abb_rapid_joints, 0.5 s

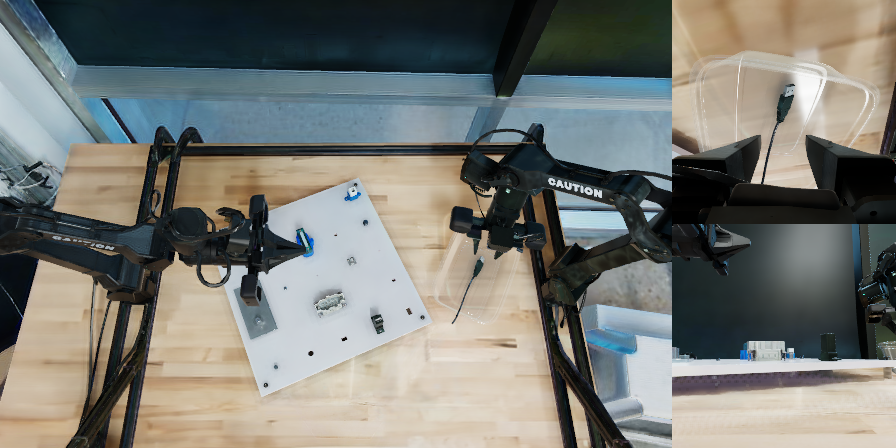R joints -45 78 47 -69 -20 -121, 158 -75 76, 9 38 -92, -96 26 1, 40. Camera 476 293 1029, 0 -42 -91, -100 1 -1
MoveAbsJ [-44.6,78.4,46.9,-69.2,-19.9,-121.4], vmax, fine, tool0;
g_MoveTo 39.6;

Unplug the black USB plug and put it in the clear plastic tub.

MoveAbsJ [-60.1,82.7,64.6,-87.6,-16.3,-137.6], vmax, fine, tool0;
g_MoveTo 39.5;
